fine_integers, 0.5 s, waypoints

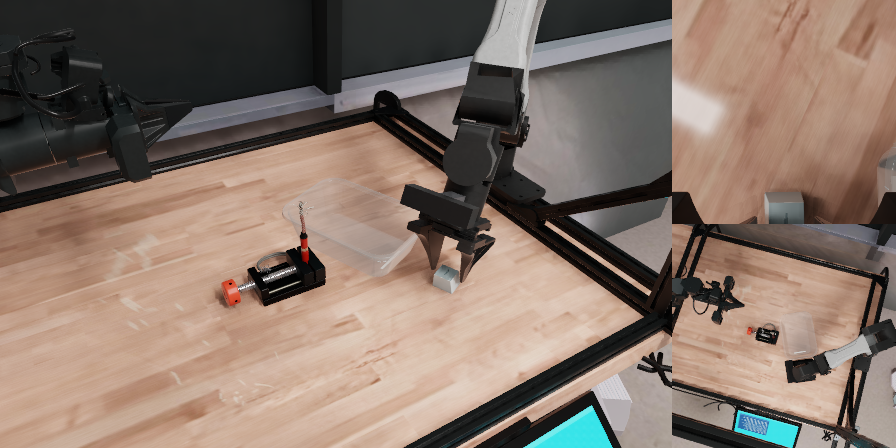R 234 170 26, 37 16 -91, 42 -91 1, 44. Camera 676 622 545, -39 -71 -59, -88 48 0
23417,16962,2578,-29261,-6496,-6226,4378

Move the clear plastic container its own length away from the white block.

24732,12006,9322,-29412,-7786,-10931,4398
